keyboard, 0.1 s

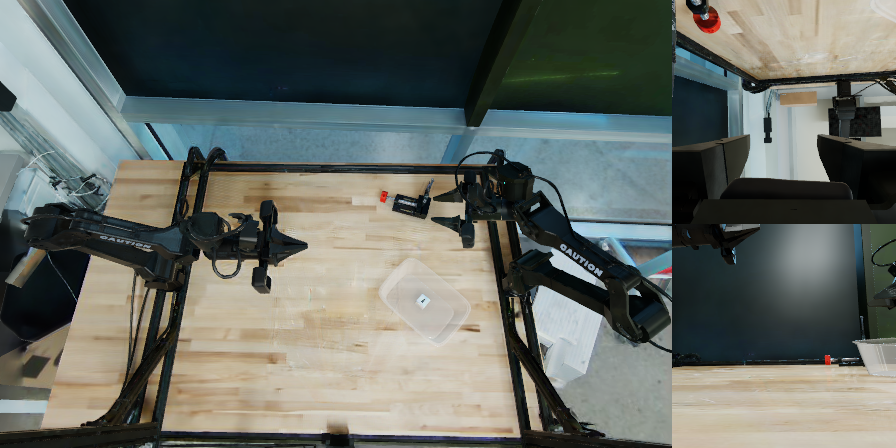R 247 854 441, -93 34 16, -19 -3 -98, 54. Camera 1041, 0 91 43, 100 0 0

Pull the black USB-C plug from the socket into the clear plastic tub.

> d8 f7 w9 e1 l1 x4
